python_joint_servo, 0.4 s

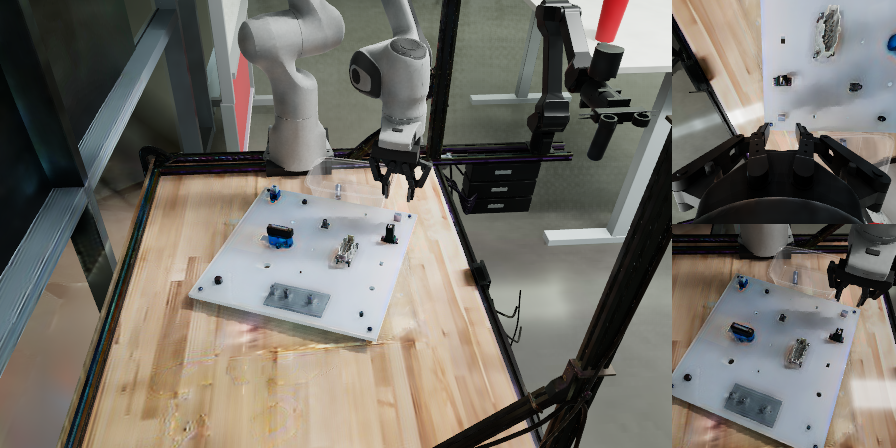R joints 24 -7 13 -162 5 156 8, 298 218 110, 0 1 -100, -36 -93 -1, 41. Camera 1304 16 845, -78 5 -63, 7 100 0
arm.servo_j([0.420, -0.123, 0.225, -2.831, 0.081, 2.719, 0.148])
arm.gripper.move(0.041)

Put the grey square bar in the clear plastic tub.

arm.servo_j([0.420, -0.114, 0.225, -2.817, 0.062, 2.710, 0.174])
